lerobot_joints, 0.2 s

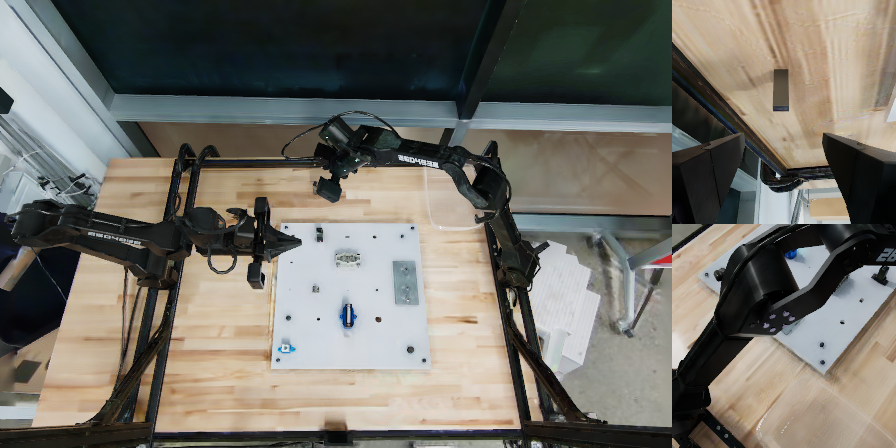R joints -30 127 107 -36 -9 -12, 497 -259 100, 54 -14 -83, 26 96 0, 59. Camera 466 316 1010, 0 -43 -90, -100 0 0
{"j1.pos": -30.1, "j2.pos": 127.3, "j3.pos": 106.7, "j4.pos": -36.2, "j5.pos": -8.5, "j6.pos": -12.2, "grip.pos": 73}

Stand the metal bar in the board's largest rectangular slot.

{"j1.pos": -30.5, "j2.pos": 127.8, "j3.pos": 106.3, "j4.pos": -34.2, "j5.pos": -9.1, "j6.pos": -11.5, "grip.pos": 75}
